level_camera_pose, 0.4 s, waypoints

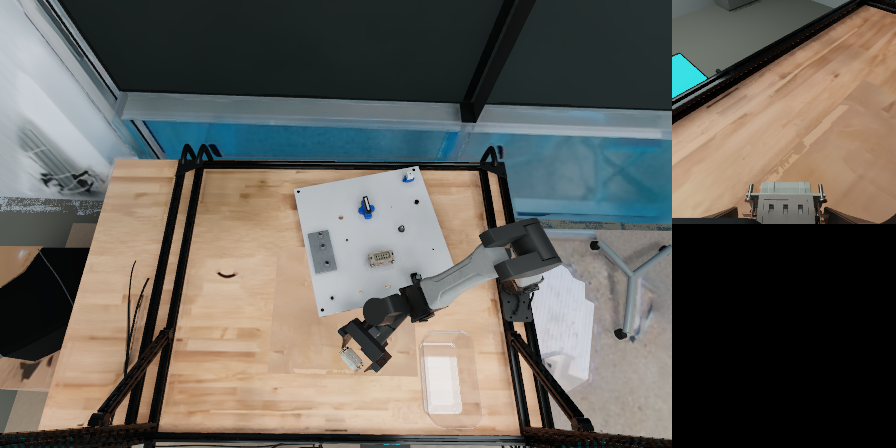R 51 1032 118, -59 56 -58, -69 1 72, 74. Camera 1047, 0 91 42, 100 0 0
R513758279441556442431501572074

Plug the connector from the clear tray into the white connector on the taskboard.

R510757278439554442431500572074
